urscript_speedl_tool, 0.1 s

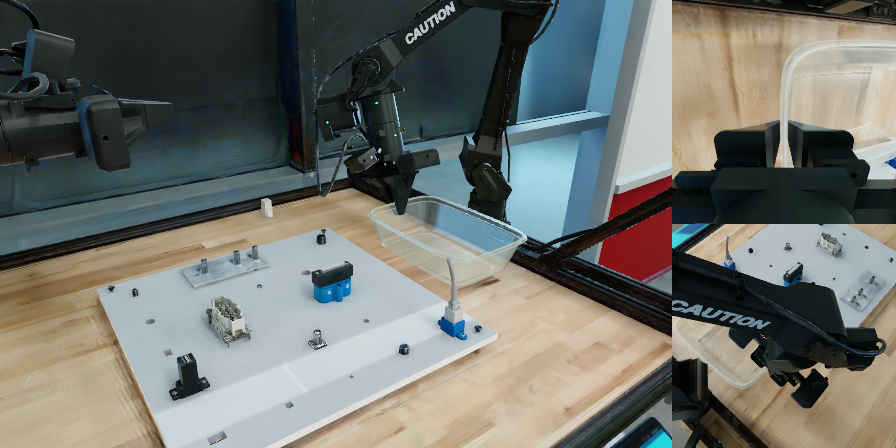R 107 325 819, 20 94 -29, 53 -35 -77, 6. Camera 396, 0 40 92, 100 0 0

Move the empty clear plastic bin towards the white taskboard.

speedl(in_tool([0.001, 0.134, 0.051, 0.00, 0.00, 0.00]), a=5)
rq_move(255)
